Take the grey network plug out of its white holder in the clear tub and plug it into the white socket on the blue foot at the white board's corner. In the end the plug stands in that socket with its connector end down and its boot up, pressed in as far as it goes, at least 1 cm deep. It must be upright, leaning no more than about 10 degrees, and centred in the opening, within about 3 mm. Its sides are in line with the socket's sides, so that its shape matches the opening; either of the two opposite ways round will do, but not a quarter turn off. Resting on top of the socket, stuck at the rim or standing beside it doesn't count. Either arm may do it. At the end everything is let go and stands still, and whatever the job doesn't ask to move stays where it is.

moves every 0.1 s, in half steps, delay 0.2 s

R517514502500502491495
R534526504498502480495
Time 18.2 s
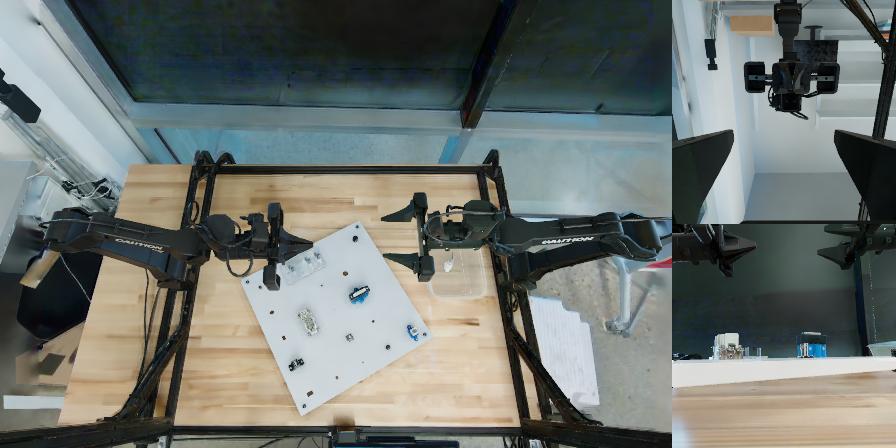C565 R524685329400505500500499400080

R549540509498504471488
R556546510498504467490
R544534505498502476494
R546534504498502476491
R554538507498504471491
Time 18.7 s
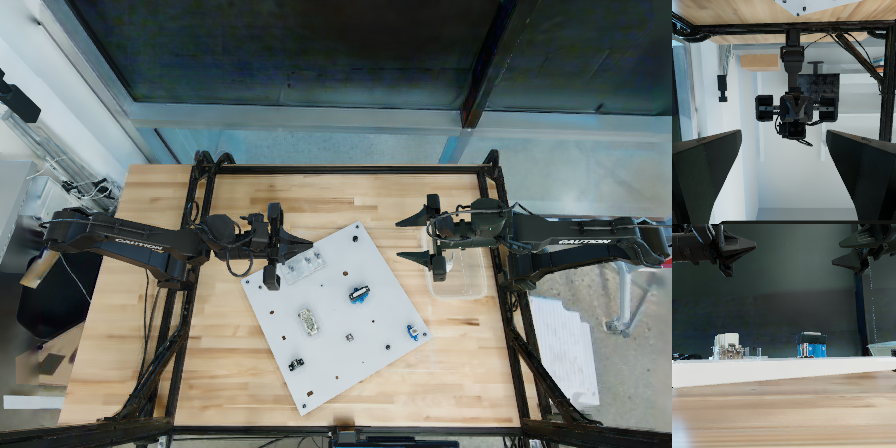C565 R534692331403525503497498400067

R547534506499504473494
R545534507499504473490
R552538508498502471491
R547534506498502476495
R546534504498502476491
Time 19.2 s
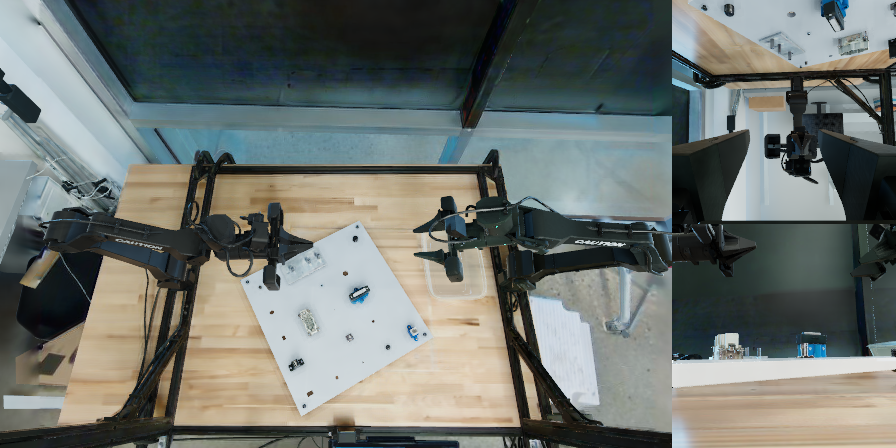C565 R546701333412546505493498400052

R553538505498504471491
R547532506497504474494
R547534506499504473490
R552540508500504470491
R545534507498502476495
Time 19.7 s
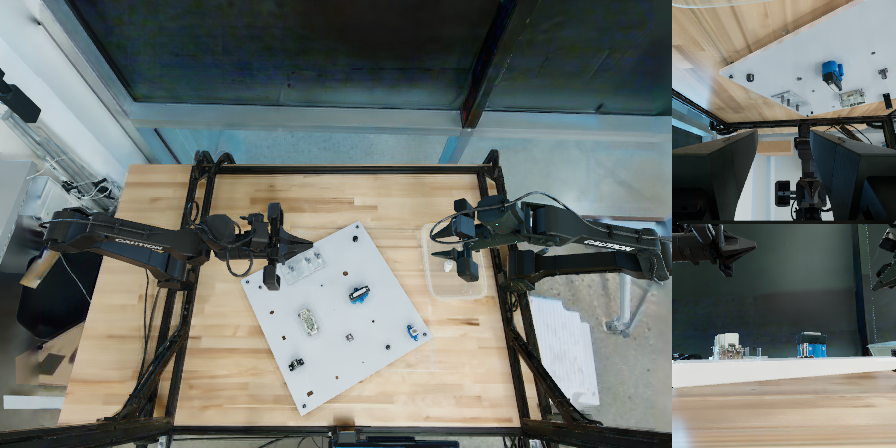C565 R558710334425566506490498401039

R545534507498502476500
R544534505497502474500
R543534503498502476500
R524520503499502487500
R518518504500502488500
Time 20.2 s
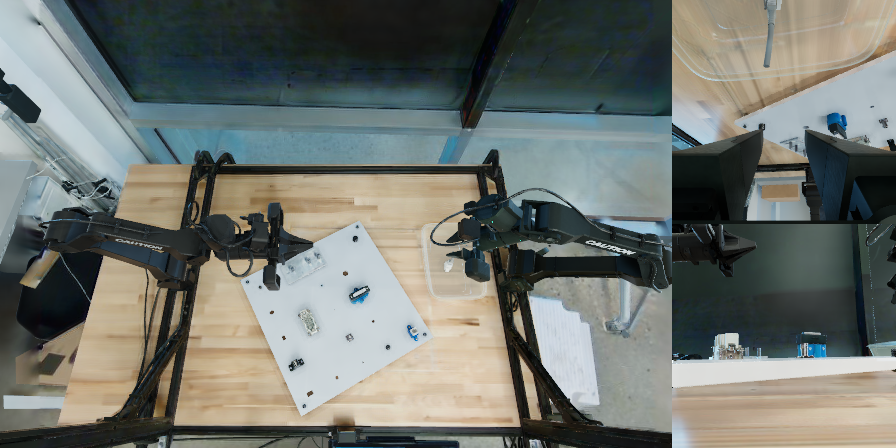C565 R570719336441581506487499401033

R520520503499502487500
R522520502499502487500
R517516502499500489500
R513514502500500491500
R510512501499500494500
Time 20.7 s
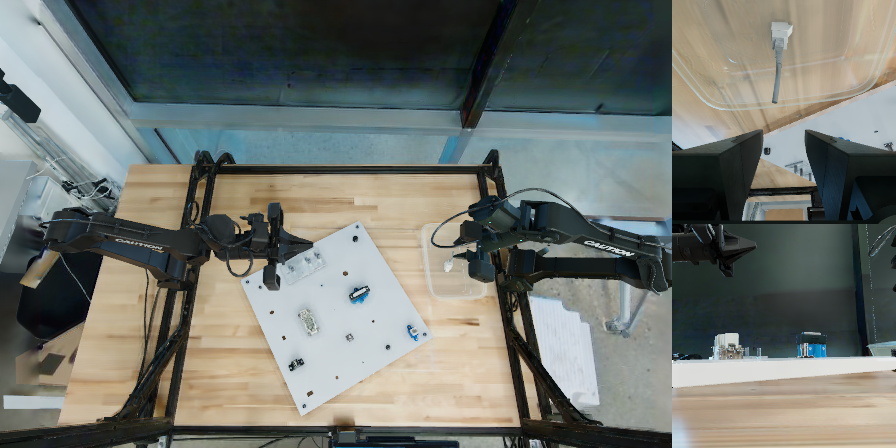C565 R575723337450586507485500401033

R510510501499502494500
R510510501
R509510500500500496500
R509510500499500494500
R505504502
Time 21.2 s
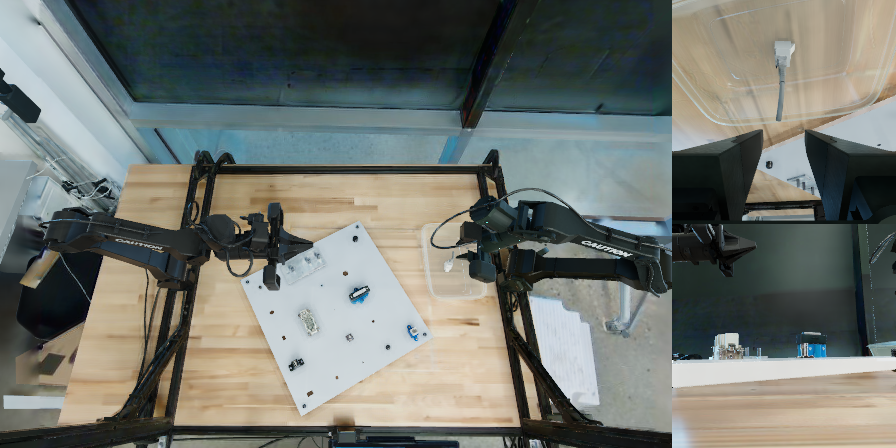C565 R578726337455589507485499401033

hold
hold
hold
hold
R500522500
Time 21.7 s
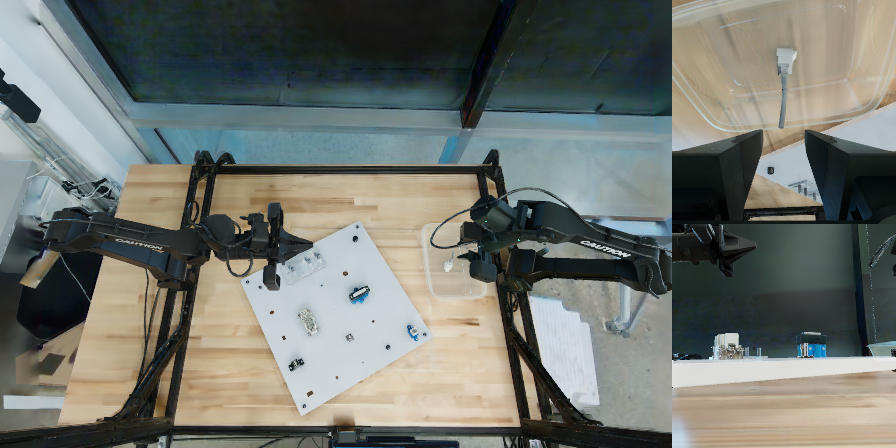C565 R579726337457590507484500401033

R497542499
R497558499
R497556499
R500542500
R498532501
R500532500
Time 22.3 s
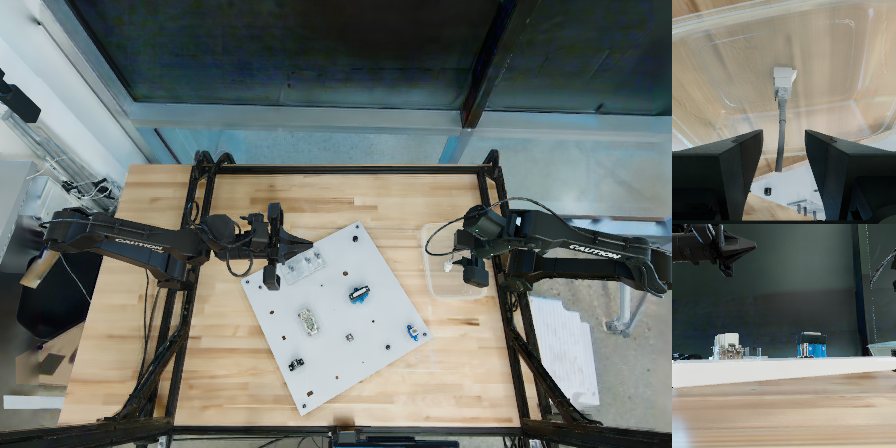C565 R579737337458591506485499401033

R500528500
R501522502
R500516500
R500512500
R500508500
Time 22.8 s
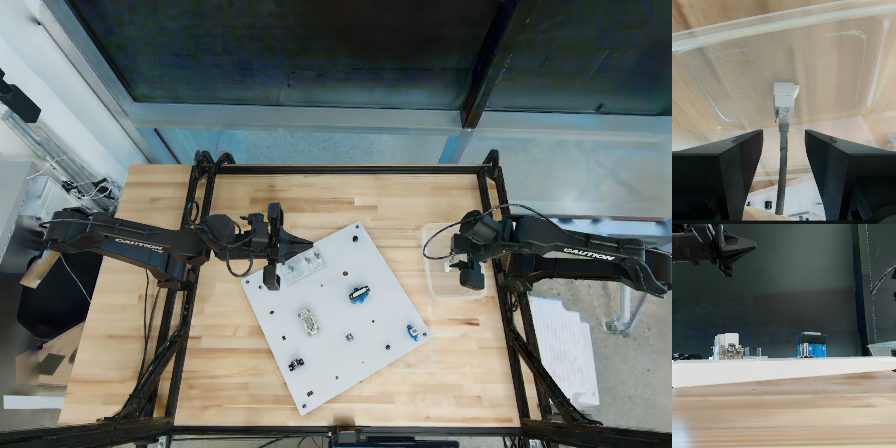C565 R578744337458590506484499401033

R500504500499500498467
R500502500499500498467
R500500500500500500481
R499500498500500500493
R499500498500500500493
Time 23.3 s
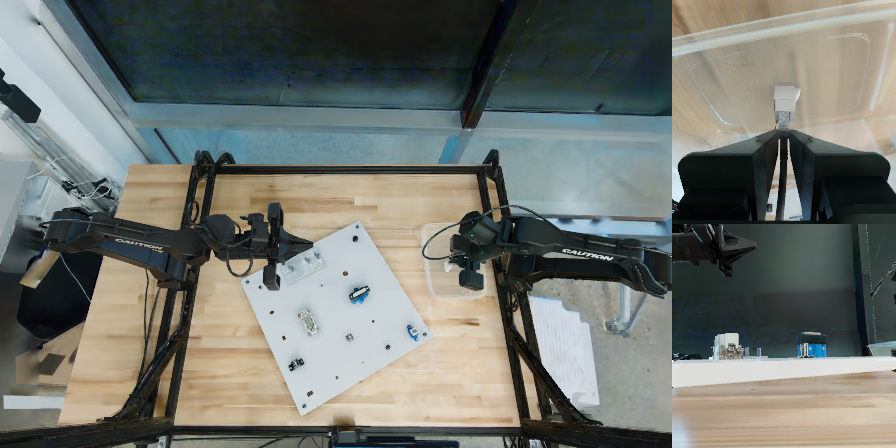C565 R578745337457590506484499401008

R500502500500500500493
R500496500
R500492500
R500486500
R500482500
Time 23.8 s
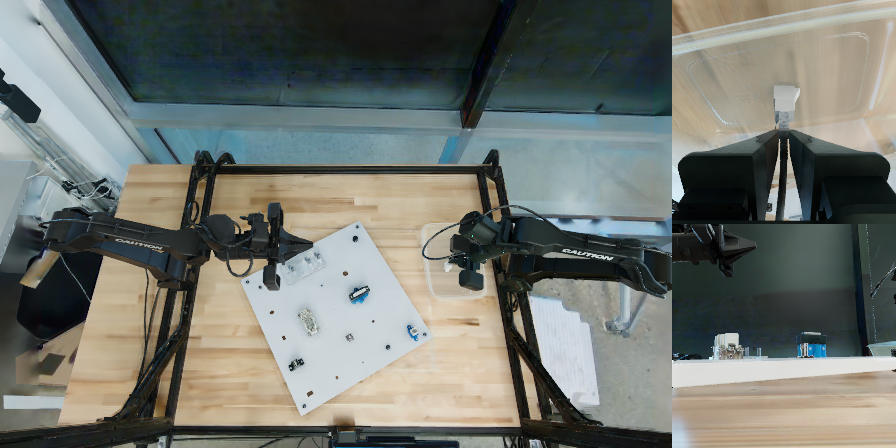C565 R578745337457590506484499401008

R500488500
R500496500
hold
hold
R498478497
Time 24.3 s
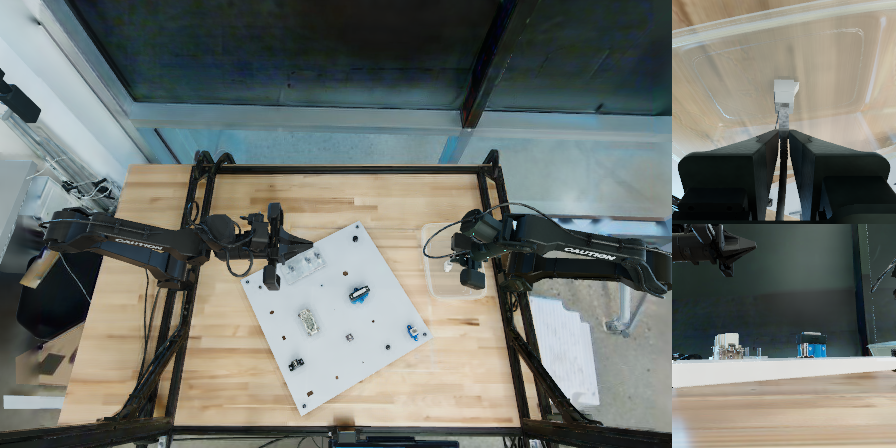C565 R578742337458590506484499401008

R496458493
R479432466499484498493
R462422441496470497493
R458442432496468497493
R460470436496474497493
R463484438498478497493
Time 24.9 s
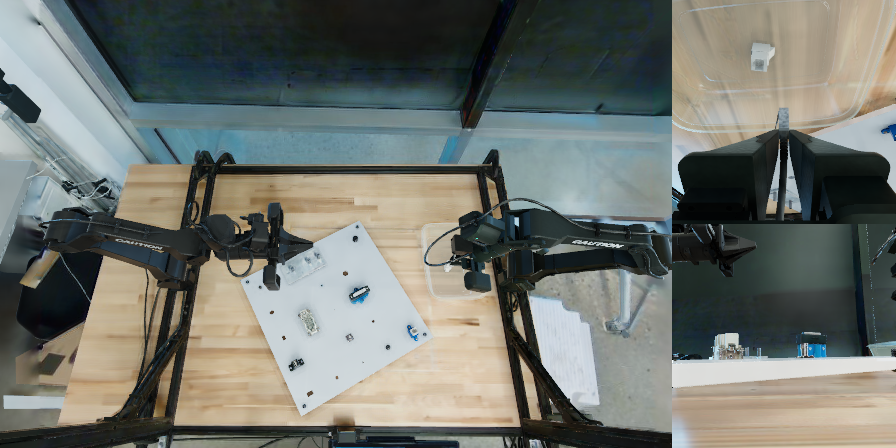C565 R573729329458591499498498400008

R474490457499486498493
R472494458497486499493
R465498446496482497493
R460498436496476497493
R473498456497484499493
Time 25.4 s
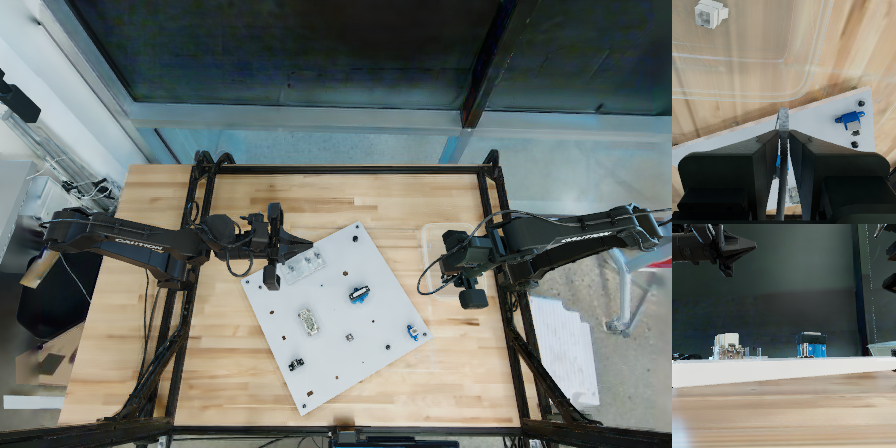C565 R565726316462592491514496401008

R473504456497484499493
R467510445497480499493
R461512439497478499493
R471506457497484499493
R479512466499486498493
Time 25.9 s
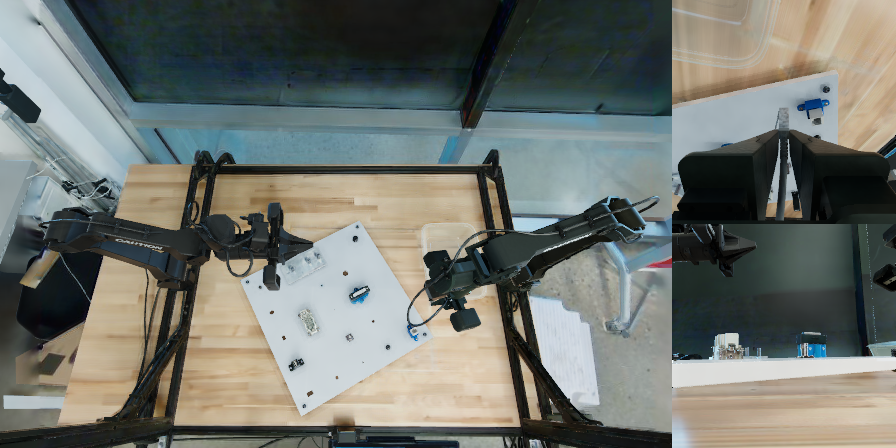C565 R557728303466592483530494405008

R481516470499488498493
R482516469497488499493
R486512476497490499493
R488510482499494498493
R489508485500494500493
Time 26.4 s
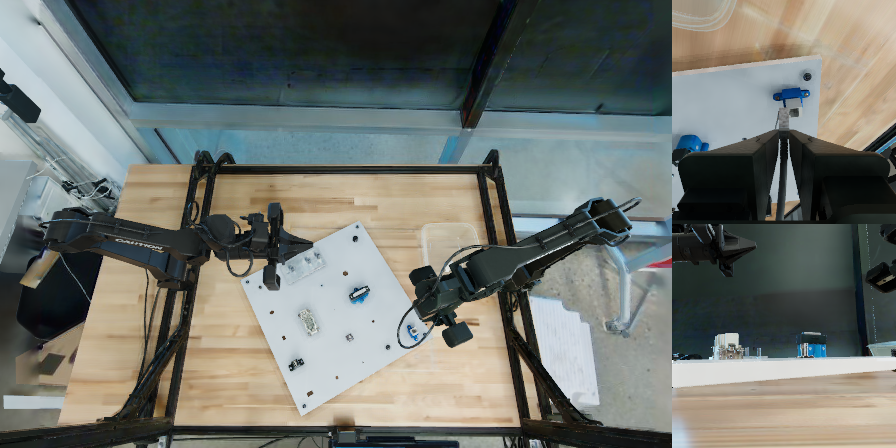C565 R552731295469593478541492409008

R490506487
R494504490498496501493
R494504490
R494506490499496498493
R494506490
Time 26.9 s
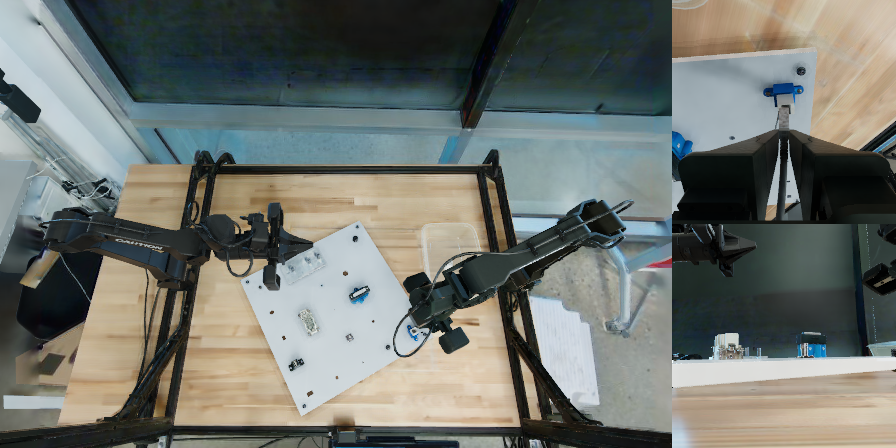C565 R550733292471593476544491411008

R496502493500496500493
hold
hold
hold
hold
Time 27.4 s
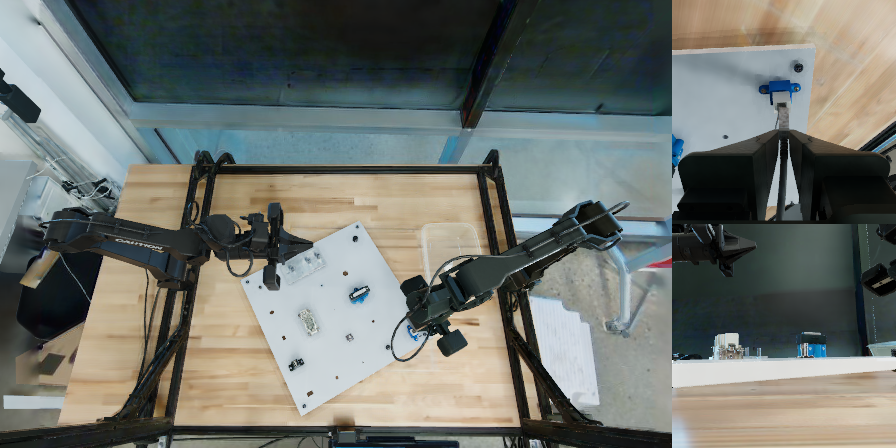C565 R549734290472593475547491412008

R499508498
R496518497500498504493
R497520499
R497512499
R497506502
R497506502
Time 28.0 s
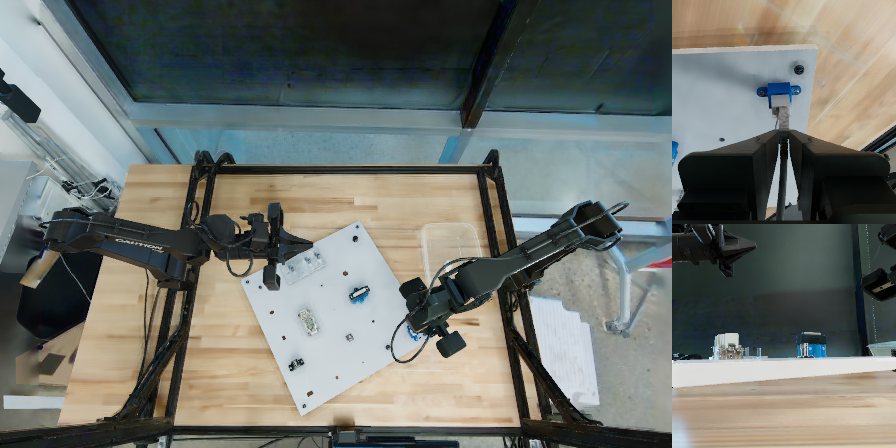C565 R549737289470592475548491413008

R496506500
R495506503
R498508501501500506493
R500510500505500513493
R503510501506502515493
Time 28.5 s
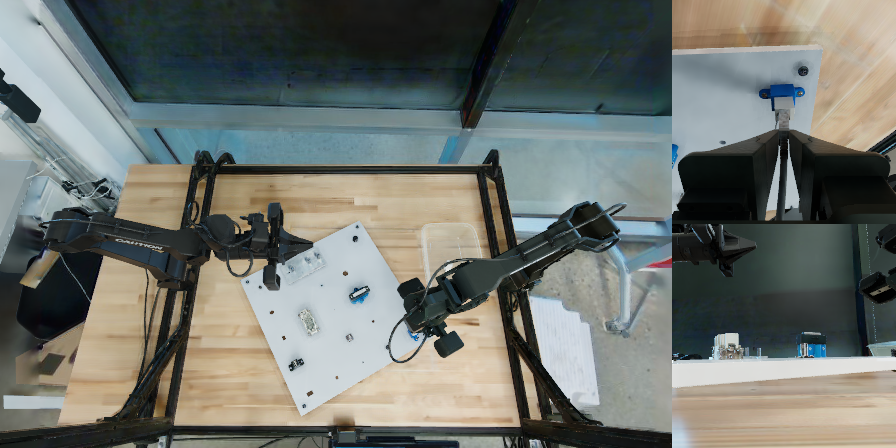C565 R548738290470592475548491413008

R503508501502502512493
R504510500501500511493
R504512500501500506493
R504512500
R500506500
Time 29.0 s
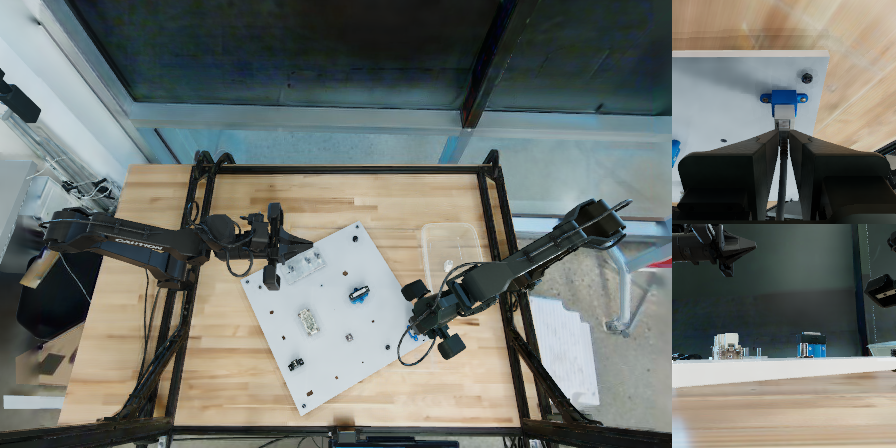C565 R548741289461589477548499413008

R503506501
R503506501
R501504502
R503504501
R501504502
R501506502
R501506502
R503504501
R503506501
R501506502
R503504501
R501504502
R501504502502500499523
R501500502502500499523
R504498503502500499517
R503492501
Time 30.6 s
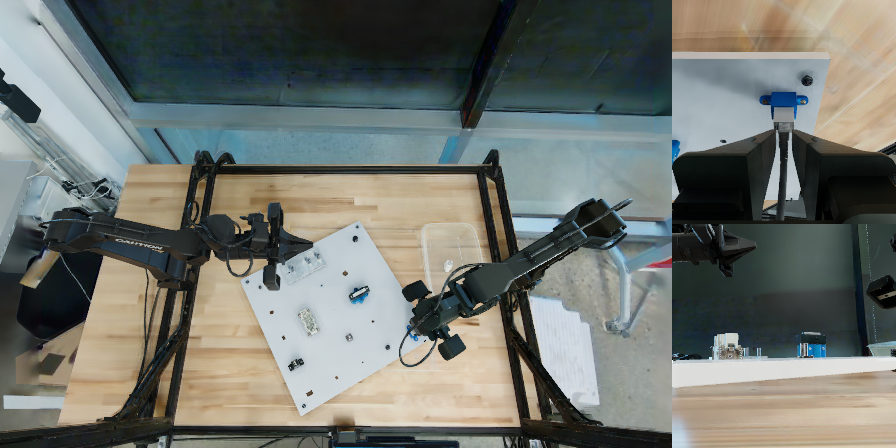C565 R548741289460589478548500412020

R509480504
R514466508
R524444514
R533432518
R532434516
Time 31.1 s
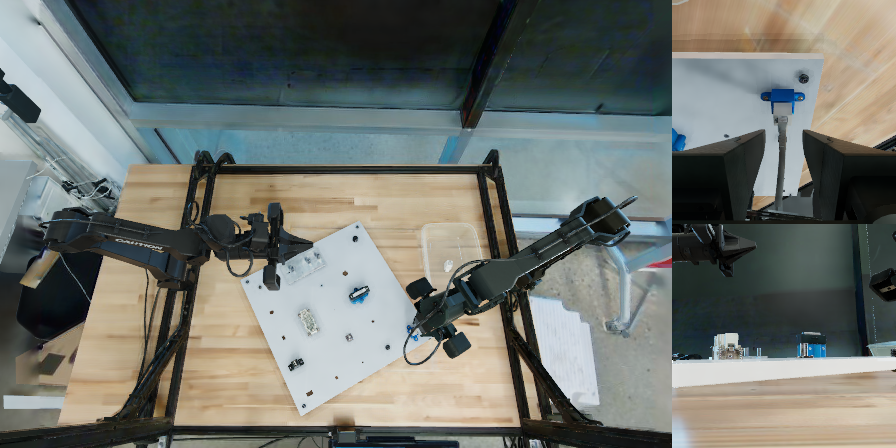C565 R551736290460589478548500413029

R527442515
R518458513
R514472508
R506486503
R501494502
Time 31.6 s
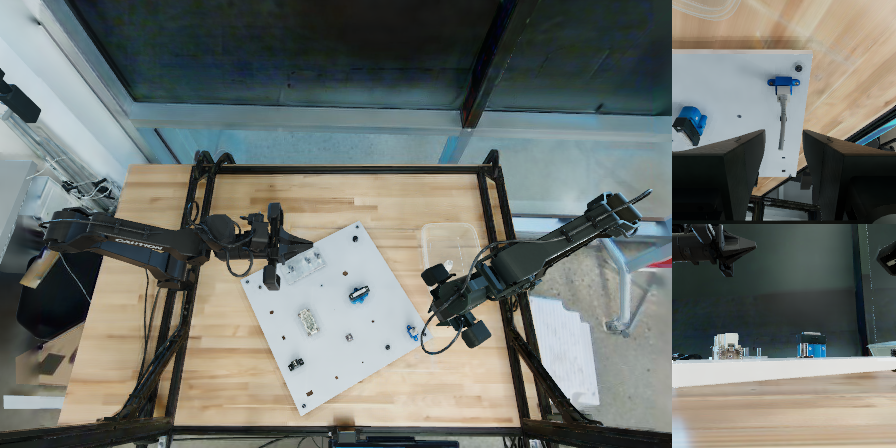C565 R557722294460589478548500412029

hold
hold
hold
hold
hold
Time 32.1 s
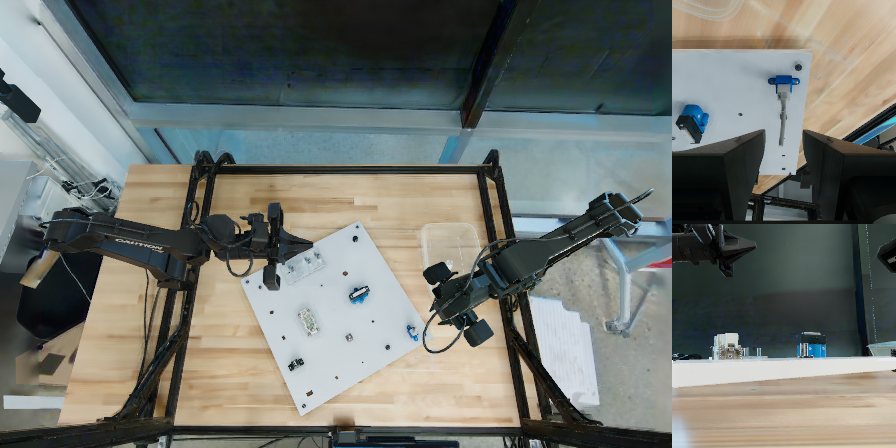C565 R557721294460589478548500412029

hold
hold
hold
hold
hold
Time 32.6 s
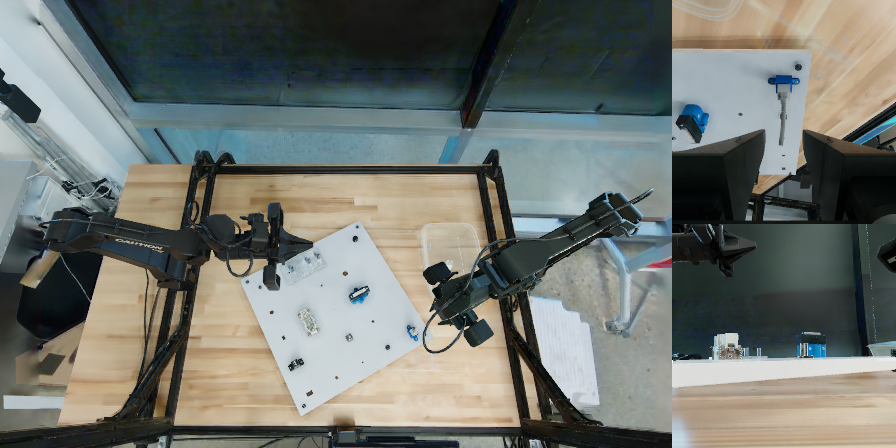C565 R557721294460589478548500412029

hold
hold
hold
hold
hold
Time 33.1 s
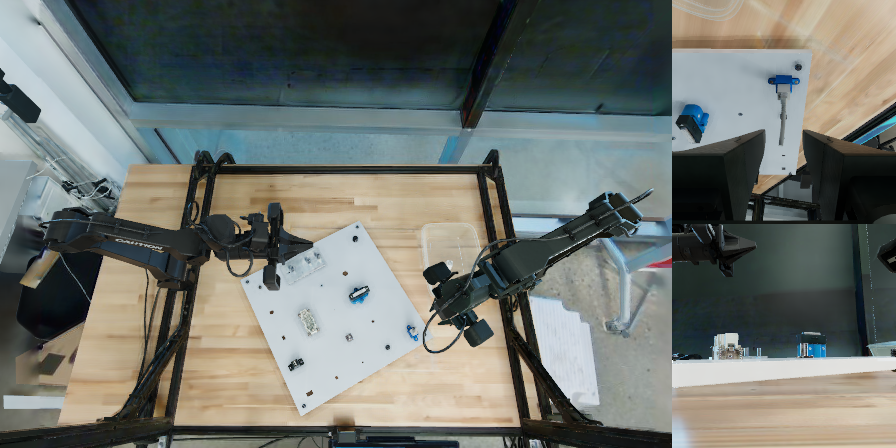C565 R557721294460589478548500412029

done
